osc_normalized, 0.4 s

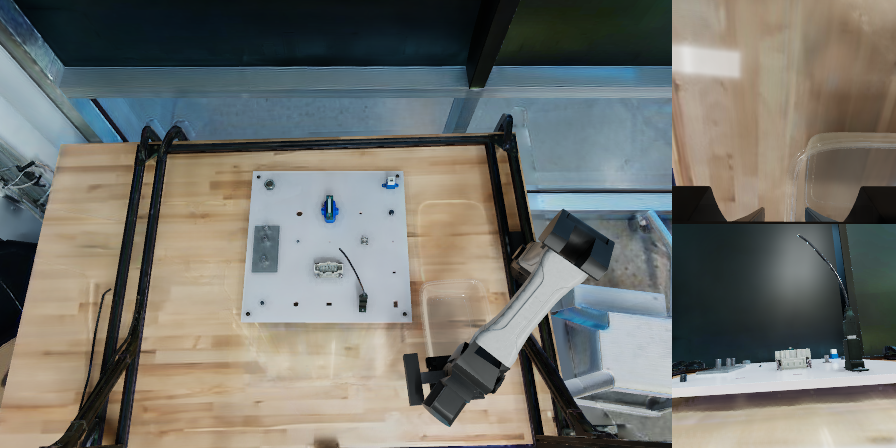R 168 241 56, -1 2 -100, 6 -100 -2, 35. Camera 430 315 1083, 0 -39 -92, -100 2 -1

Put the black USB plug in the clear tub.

[0.094, -0.128, 0.198, -0.005, -0.193, -0.018, 0.08]
